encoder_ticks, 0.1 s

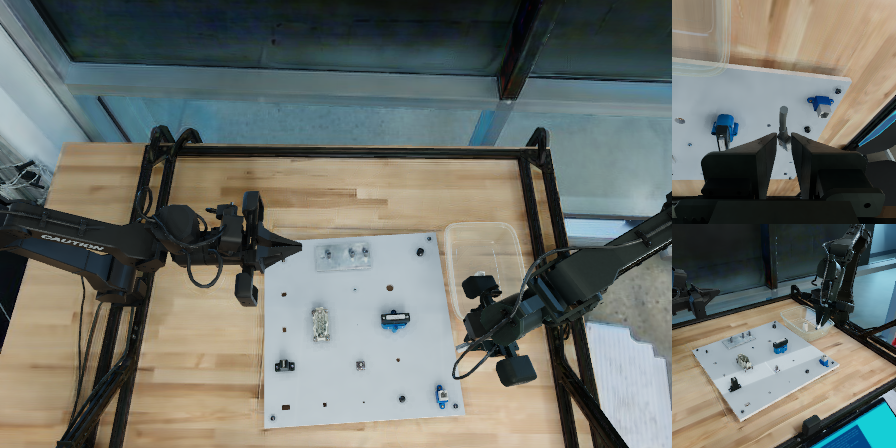R joints 29 63 49 -49 2 15, 230 121 141, 41 18 -89, -26 96 8, 13. Camera 469 310 1028, 1 -43 -90, -100 -2 0
2382,2763,2601,1492,2076,2214,13

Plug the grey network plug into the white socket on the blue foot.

2415,2827,2659,1447,2107,2144,0
